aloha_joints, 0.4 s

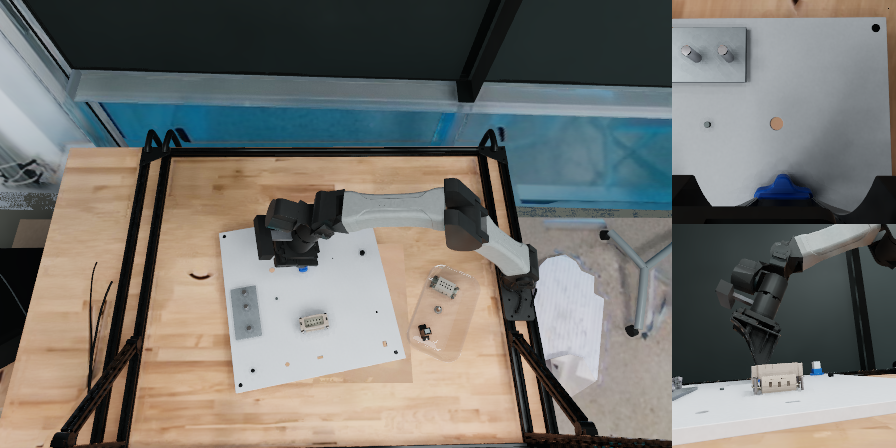R joints -6 135 118 -49 -7 -15, 518 -43 64, 42 9 -90, 19 -98 0, 44. Camera 462 314 1072, -2 -40 -92, -100 1 2
[-0.102, 2.350, 2.065, -0.860, -0.128, -0.266, 0.59]

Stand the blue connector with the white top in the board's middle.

[0.004, 2.205, 1.942, -0.834, -0.061, -0.143, 0.00]
